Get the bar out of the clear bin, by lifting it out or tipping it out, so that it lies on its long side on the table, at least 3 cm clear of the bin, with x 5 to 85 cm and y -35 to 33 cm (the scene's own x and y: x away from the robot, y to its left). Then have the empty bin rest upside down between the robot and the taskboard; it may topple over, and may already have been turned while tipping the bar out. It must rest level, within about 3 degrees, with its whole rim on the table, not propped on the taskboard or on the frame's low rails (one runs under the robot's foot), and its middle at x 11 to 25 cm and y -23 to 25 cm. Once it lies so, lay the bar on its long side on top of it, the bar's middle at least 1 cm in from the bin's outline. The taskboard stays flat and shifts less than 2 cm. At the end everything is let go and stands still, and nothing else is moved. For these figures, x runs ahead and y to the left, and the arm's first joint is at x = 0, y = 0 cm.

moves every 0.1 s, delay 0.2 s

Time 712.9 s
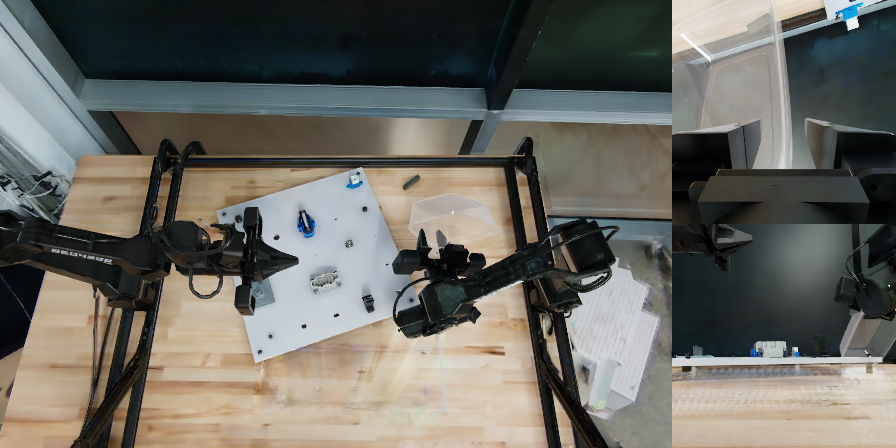C565 R545730349490520597404472496035

R507513475500488492500
R508513476500489492500
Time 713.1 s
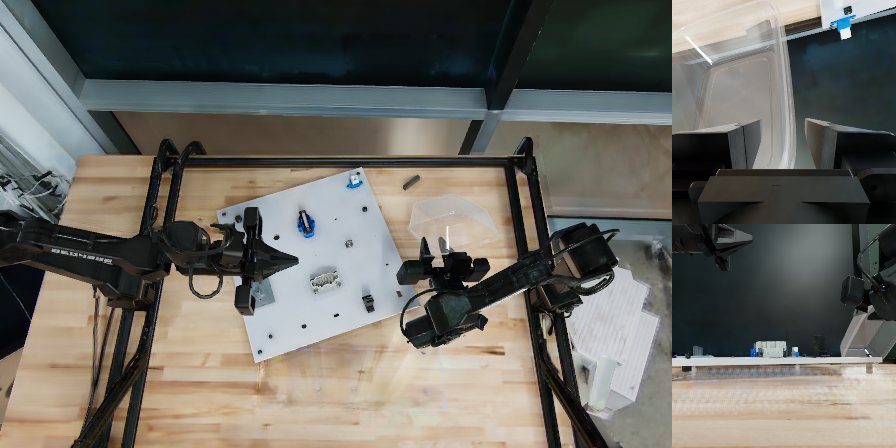C565 R546732344483520596403477487035

R508514477500489493500
R508517478501489492500
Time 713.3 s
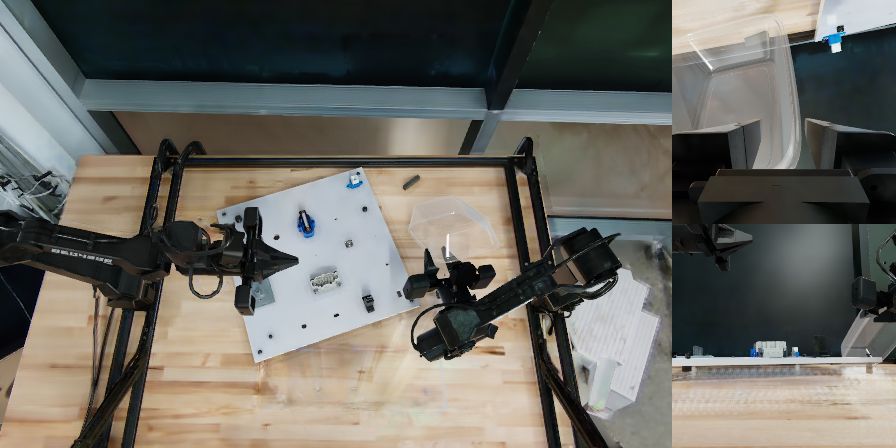C565 R548735339476521595404483480035

R508519479501489492500
R508520480500489493500
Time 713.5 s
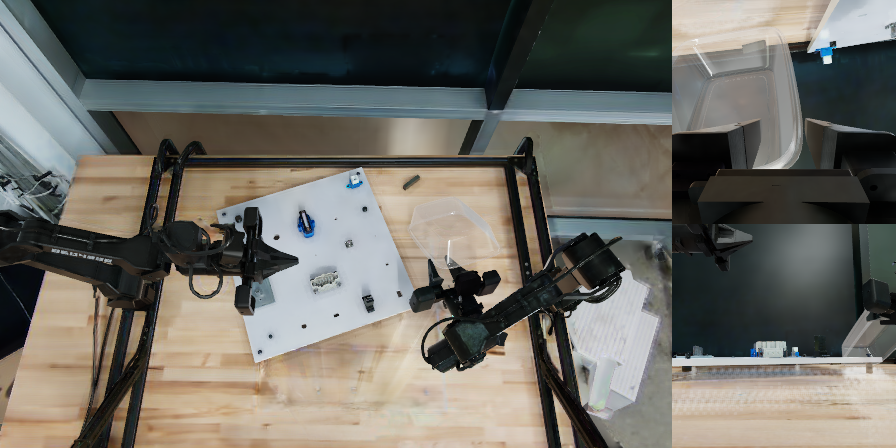C565 R550738334470522593405487472035

R509521481500489493500
R509522483500489492500
